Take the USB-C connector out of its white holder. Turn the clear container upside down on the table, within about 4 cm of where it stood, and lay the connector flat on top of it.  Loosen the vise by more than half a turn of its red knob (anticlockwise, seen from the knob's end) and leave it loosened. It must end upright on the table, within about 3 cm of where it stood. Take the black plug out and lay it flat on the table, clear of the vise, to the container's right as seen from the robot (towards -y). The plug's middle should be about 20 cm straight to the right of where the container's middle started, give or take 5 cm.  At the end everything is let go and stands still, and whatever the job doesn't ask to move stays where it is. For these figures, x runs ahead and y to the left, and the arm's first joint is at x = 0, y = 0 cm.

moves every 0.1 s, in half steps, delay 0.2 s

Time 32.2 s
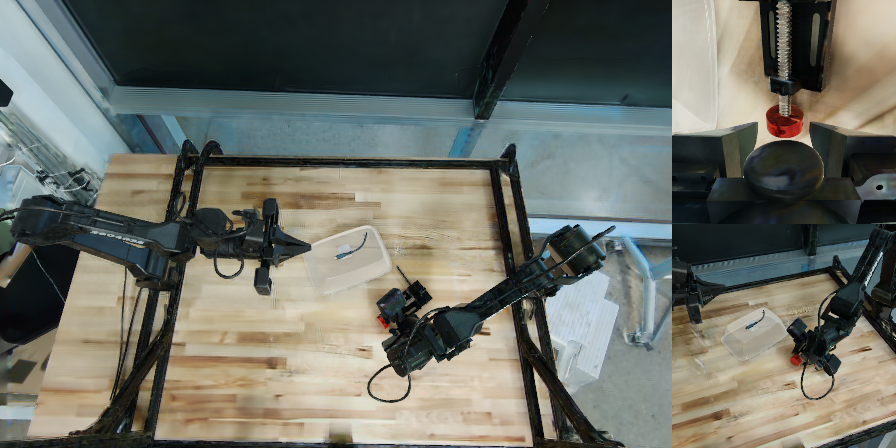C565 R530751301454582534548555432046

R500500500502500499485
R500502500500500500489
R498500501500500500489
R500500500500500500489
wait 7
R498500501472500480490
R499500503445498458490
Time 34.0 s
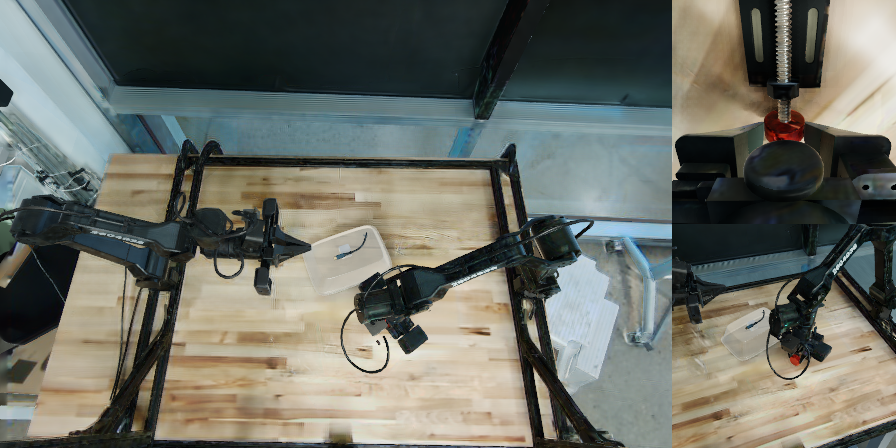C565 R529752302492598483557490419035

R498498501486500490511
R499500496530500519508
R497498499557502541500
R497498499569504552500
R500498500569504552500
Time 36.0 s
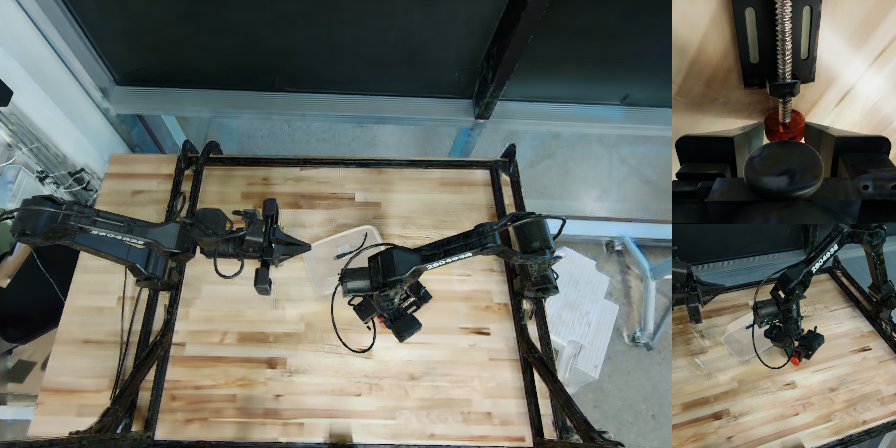C565 R530752302505593464555467423036

R496498499555504542500
R497498497569502552500
R498498501571504551500
R501498502571504551500
R501498502569506552500
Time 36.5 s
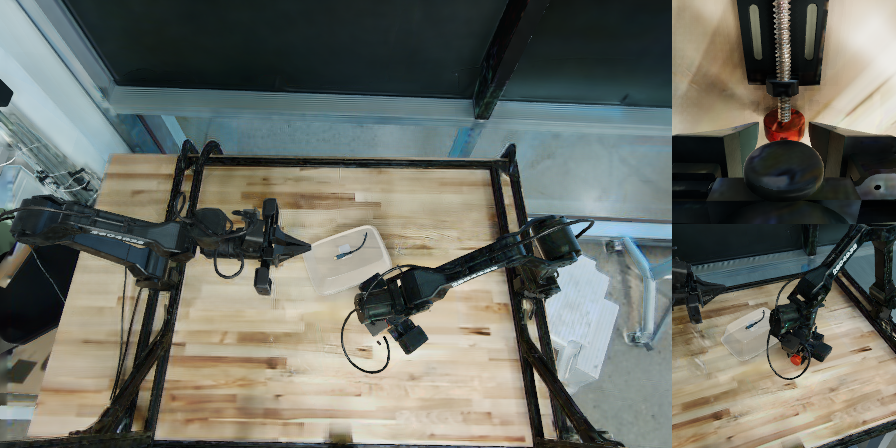C565 R530752301475597507558520421044

R502496499540502530500
R500498500514502510500
R498498501498500501478
R502500499499500498478
R500500500472498480487
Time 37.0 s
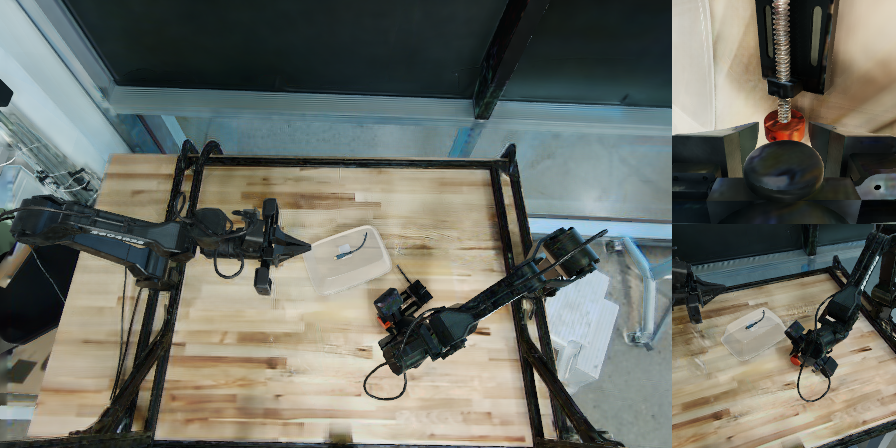C565 R529752302455582535549556433037

R498500501443498461489
R496498499429496451489
R502500499429496449489
R502500499429496449490
R500500500429496449490
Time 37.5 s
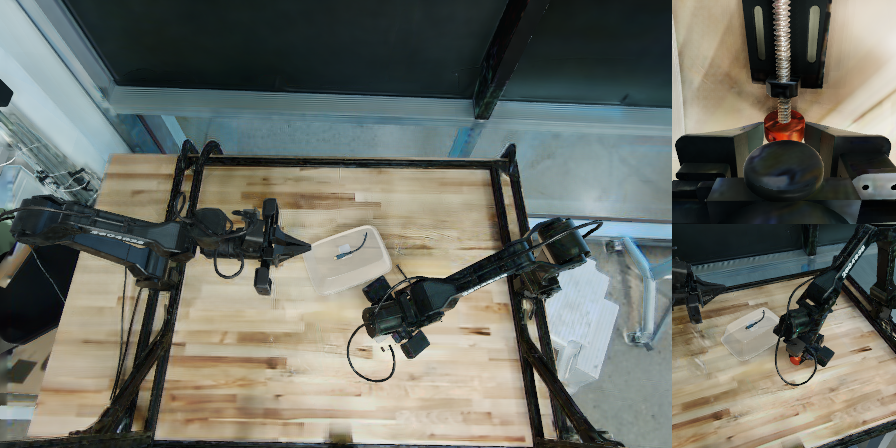C565 R529752302483598495558506419034

R499498498458498471490
R500498500486500490490
hold
hold
hold
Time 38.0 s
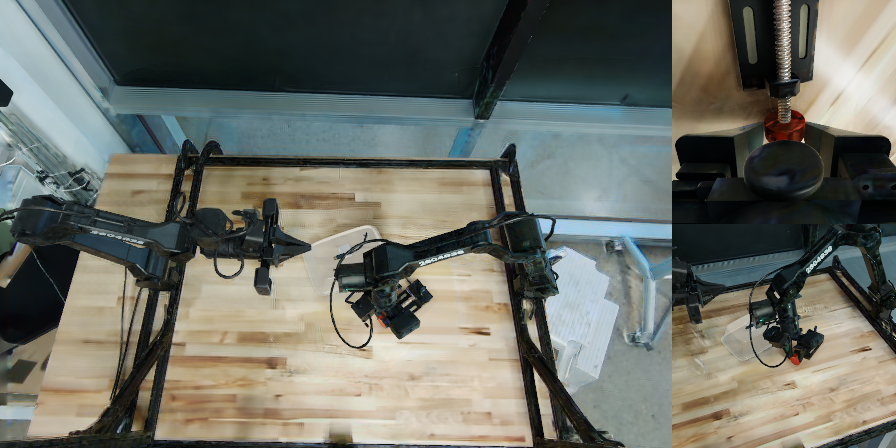C565 R529752301506593465555468423034

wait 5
R499500498500500500514
R499498498500500500511
R499500498529502522508
R499500498557502541500
R500500500571504551500
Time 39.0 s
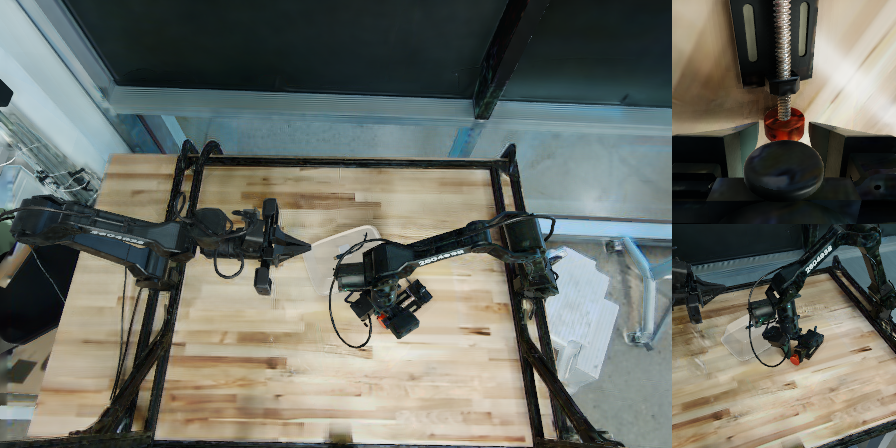C565 R530751301502595469557473422044

R499498503569506552500
R501500504569504552500
R501500502571504551500
R501500502542502529500
R501498502514502510500
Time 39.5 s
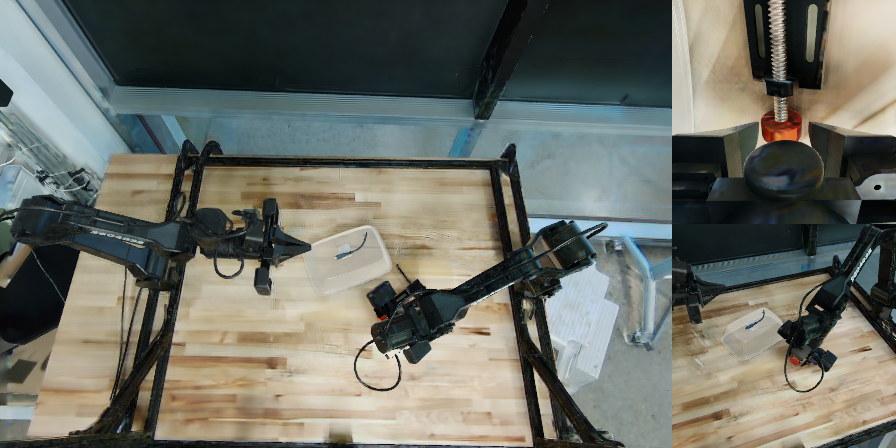C565 R529752301458586529551549430044

R501502502500502500478
R499500498500500500478
R499500503472498480487
R498500501443498461489
R499500498429496449489
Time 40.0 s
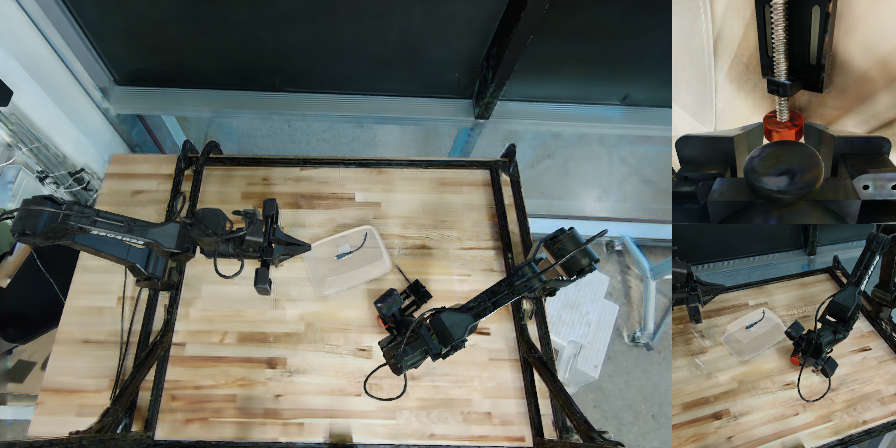C565 R529752302457585531550551430035

R502502499431496448489
R502502499429496449490
R503502501429496449490
R504502499458498471514
R502500499488500490511
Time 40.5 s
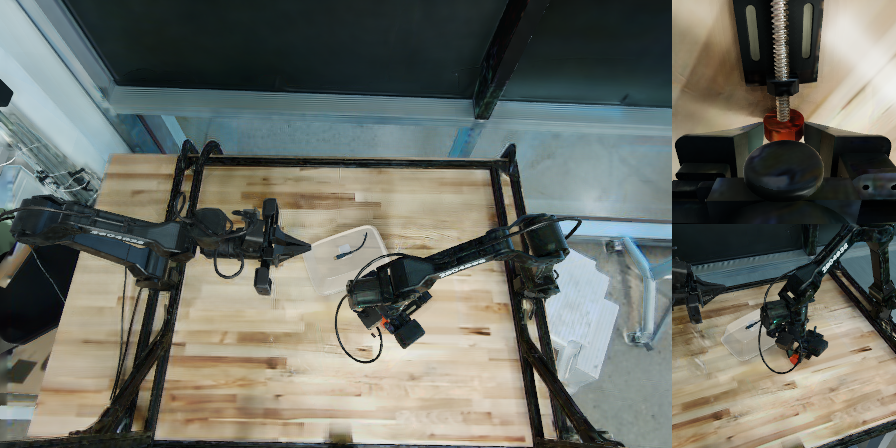C565 R529752301501595470556475421035

R502502499502500499508
hold
hold
hold
hold
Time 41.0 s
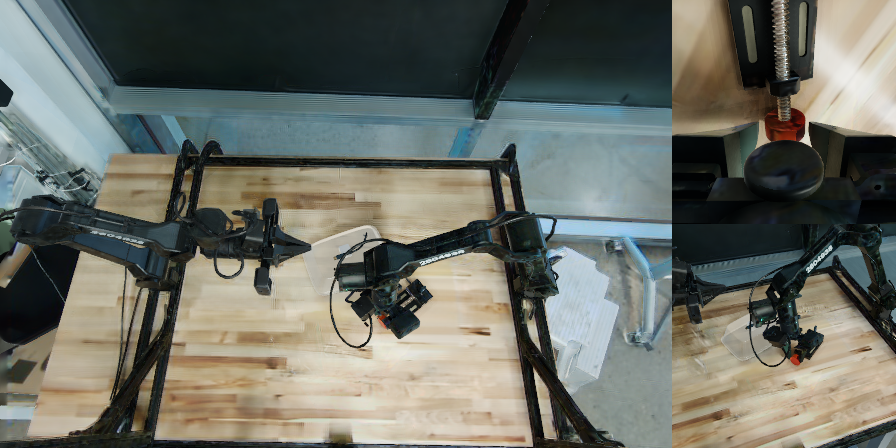C565 R529752301505593464555468423044

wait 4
R500480506
R499460515
R506454521493502517500
R516458520487506534500
R533460520480508552500
R549458523475508562500
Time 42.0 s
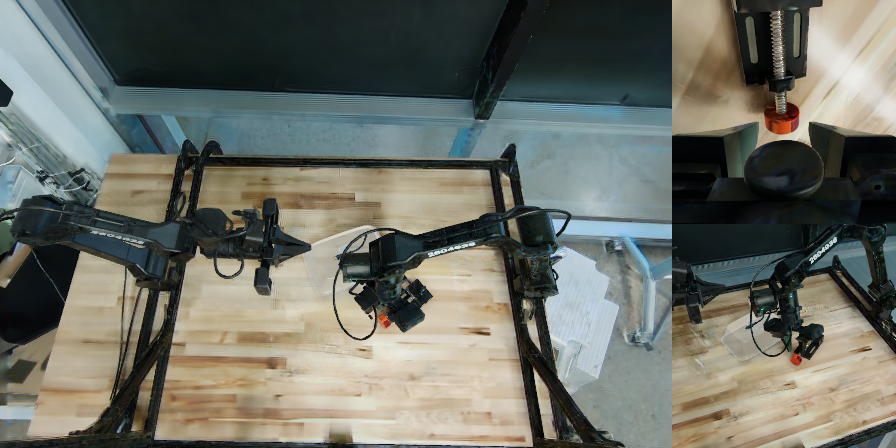C565 R531744305494592460557470423044

R563464527472508565494
R568464529474510569495
R566472531473510567494
R564478530473510567500
R548488527477508559500
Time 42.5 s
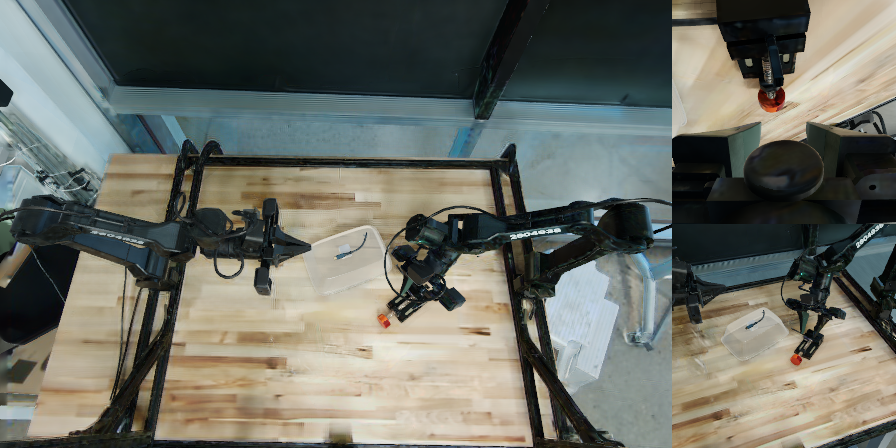C565 R545735311445563445561486422039

R536496523481506554500
R517504519485504541500
R505512515488504532500
R499508509493502515500
R499502504
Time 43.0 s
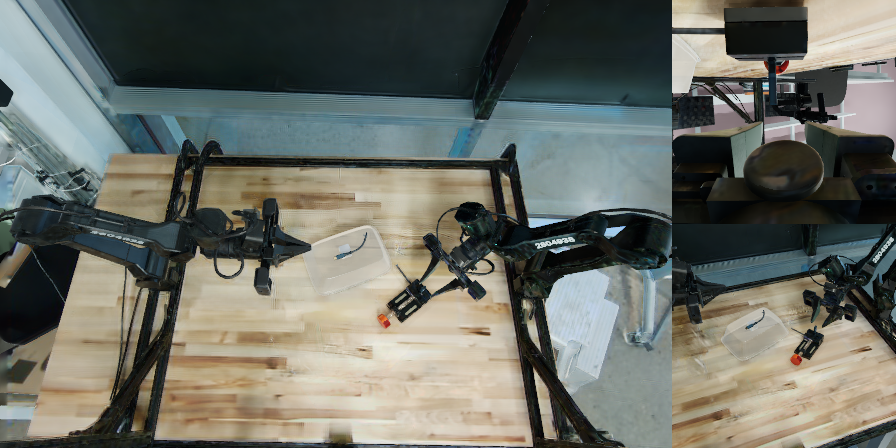C565 R552735317422524442559498420038

hold
hold
hold
hold
hold
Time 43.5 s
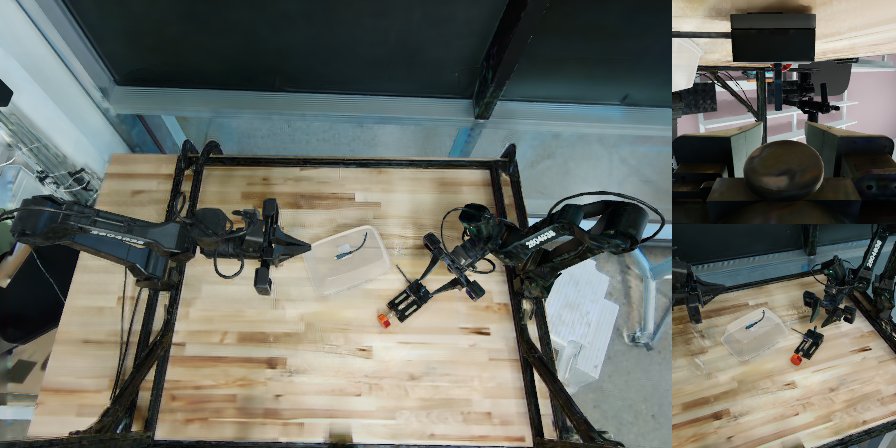C565 R552735317421521442559499419038

R498516505507504491500
R498534507513508483500
R498546507510506486500
R498546505507504495500
R499524503503500501463
R500508500500500500463
R500500500499500498477
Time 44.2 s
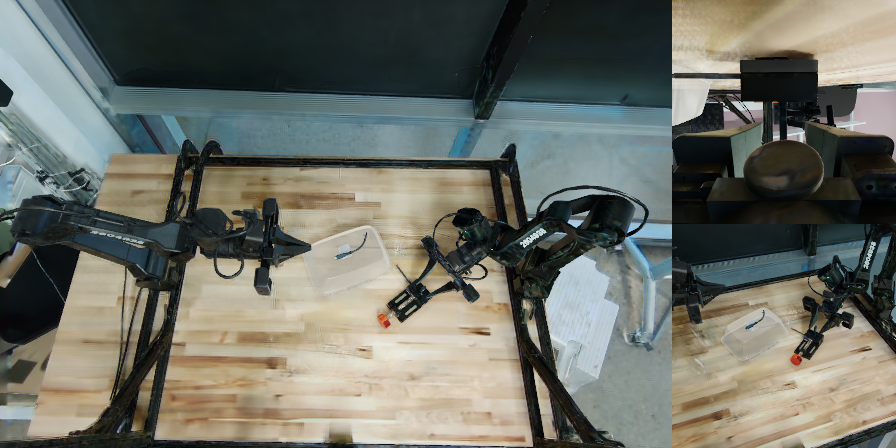C565 R552743318421531447556501417024

R502500499500500500495
R500498500500500500495
R500500500500500500495
hold
hold
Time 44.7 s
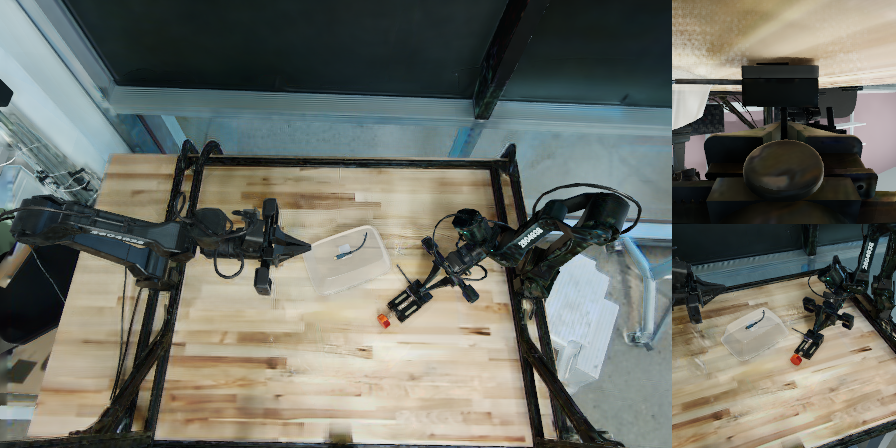C565 R552744318422532447556499417006

hold
hold
R500480500
R500460500
R500448500
R500446500499502498496
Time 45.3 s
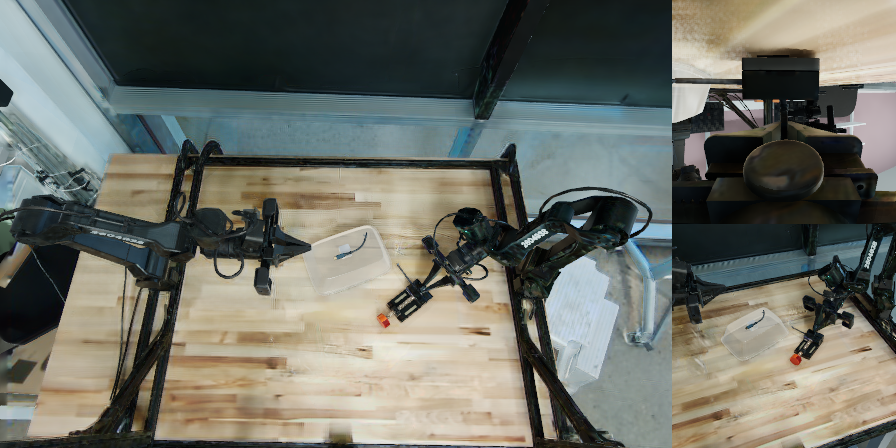C565 R552740318422532446556498417006

R493440515501514485496
R488436532501526472496
R468452565501538461496
R451468590502544457496
R437486603502546457496
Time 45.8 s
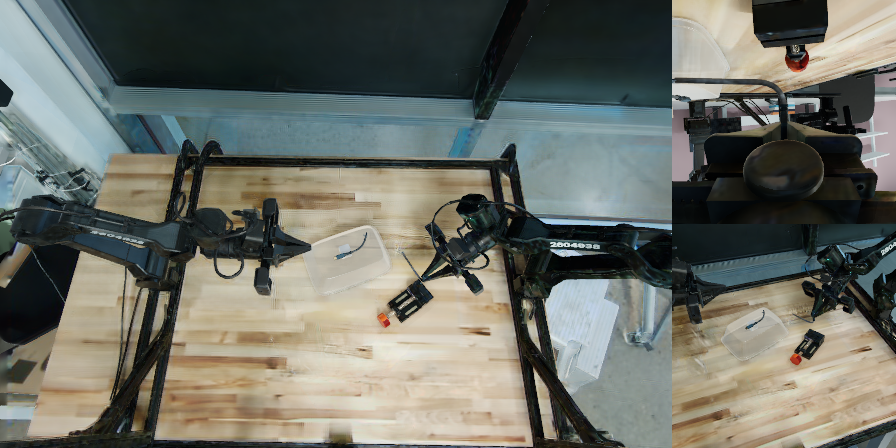C565 R549727324421545458543491410006

R433500605499544456496
R428508602500540460496
R427514600501538461496
R424518597500536464496
R424522595500536464496
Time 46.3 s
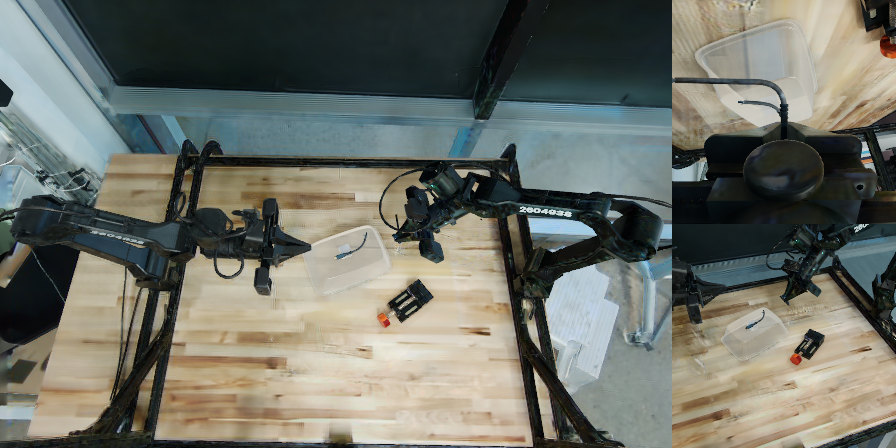C565 R532727350434574486503484401006

R422528591501534466496
R422530590501534466496
R422538585501532466496
R422542585501534466496
R433550573500532470496
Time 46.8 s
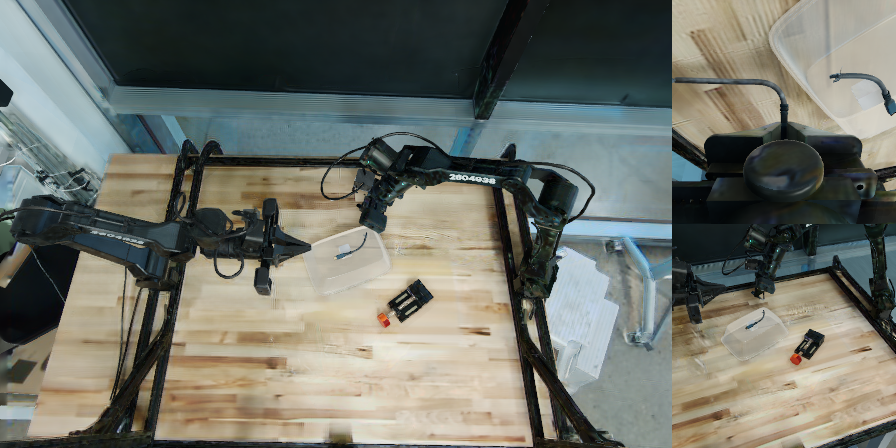C565 R513735372459591502470489405006

R443556561501530472496
R464554536501520478496
R481550519500514483496
R492542507499508492496
R498534505
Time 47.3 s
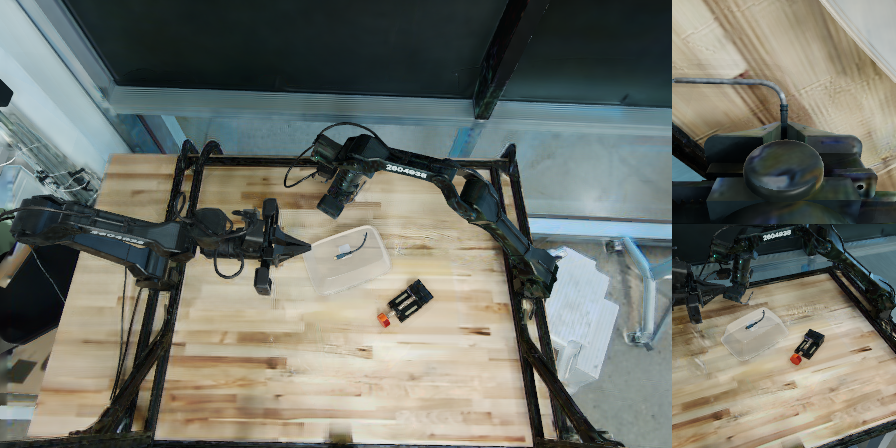C565 R501749385481598509450499414006

R499520503500500500526
R501506502502500499526
R501504502502500499519
hold
hold
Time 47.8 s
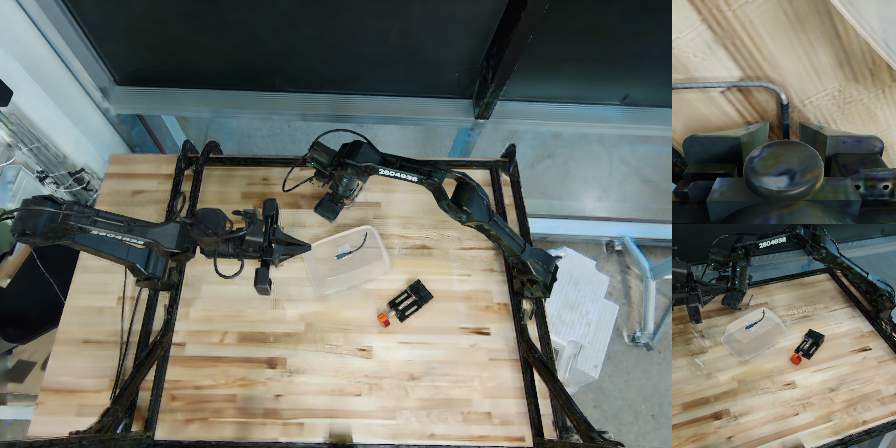C565 R501753385483598510448499414030

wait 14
R502482499
R502462499
R509446495501500504500
R516438490502498506500
R532430482505498509500
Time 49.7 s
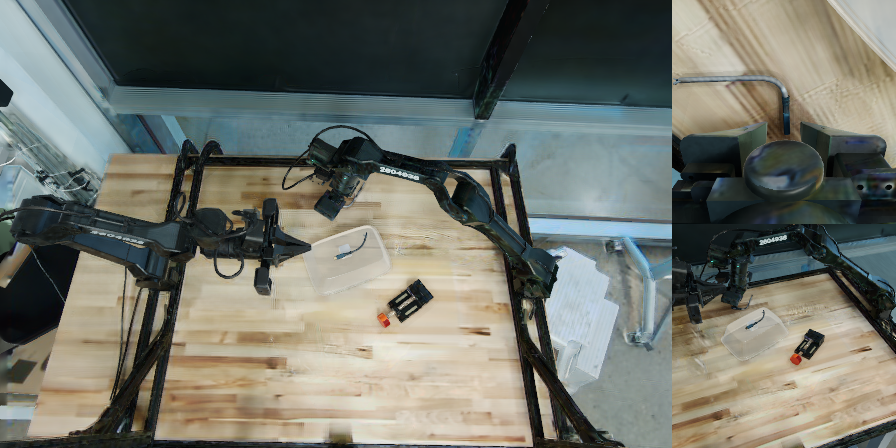C565 R501747384483598510448500414030

R545426478506496511500
R546428475506496511500
R543430476506498511500
R534444482505498509500
R528456488505498507500
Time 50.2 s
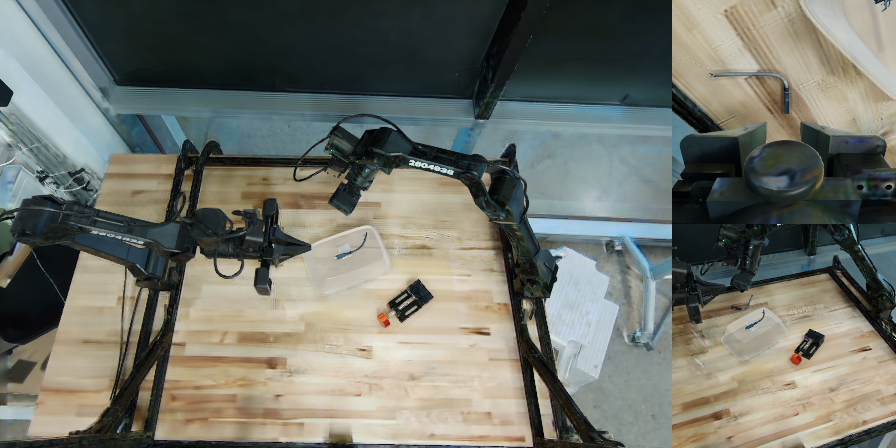C565 R510729380474596514451500413030

R513478493
R503494497
R499500498
hold
hold
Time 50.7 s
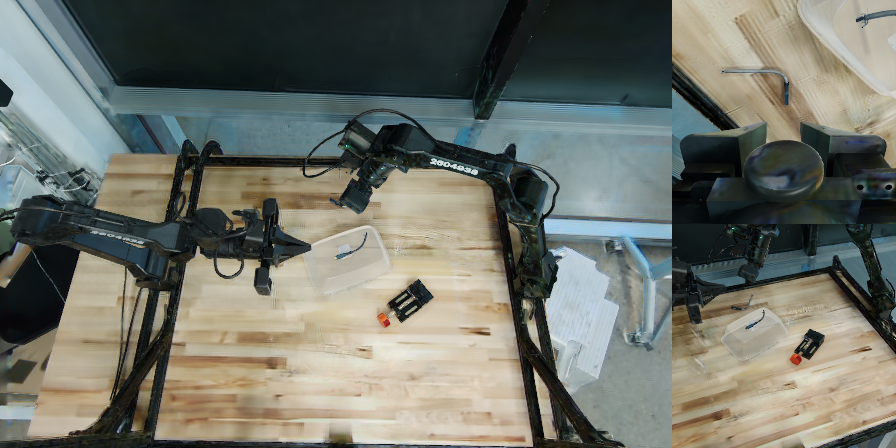C565 R513723378471594516451500413030

hold
hold
hold
hold
hold
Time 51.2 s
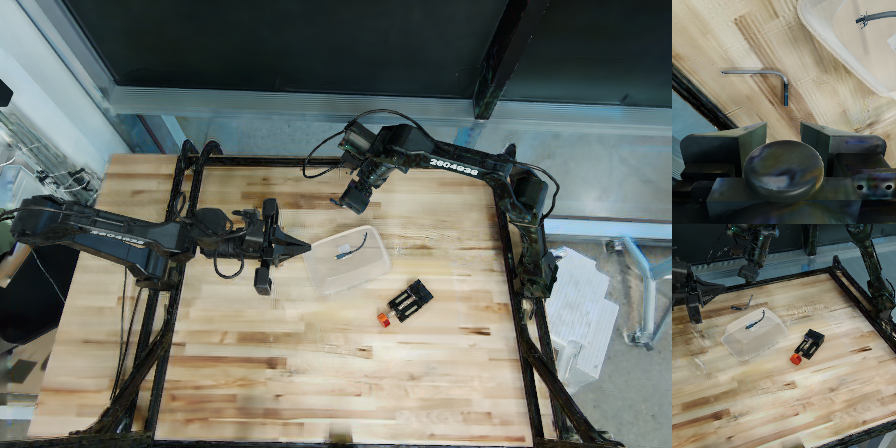C565 R514723378471594516451500413030

hold
hold
hold
hold
hold
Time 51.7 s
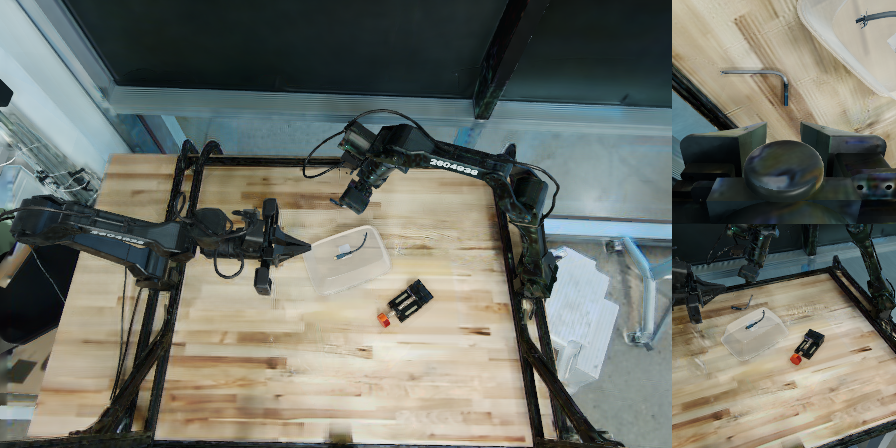C565 R514723378471594516451500413030

done
